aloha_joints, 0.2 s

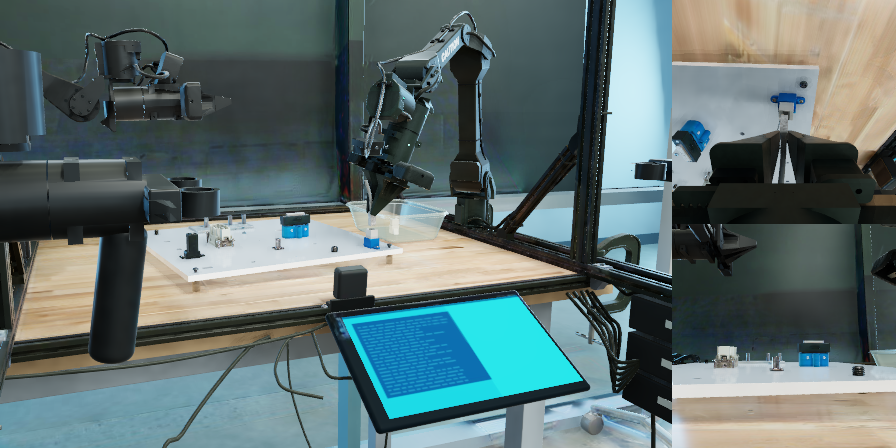R joints 35 97 70 -46 14 25, 326 174 99, 37 -4 -93, -12 99 -9, 8. Camera 802 1146 266, -38 -91 -18, -92 38 1
[0.605, 1.699, 1.225, -0.799, 0.248, 0.429, 0.10]

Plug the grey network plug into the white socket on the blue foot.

[0.605, 1.704, 1.210, -0.779, 0.249, 0.426, 0.00]
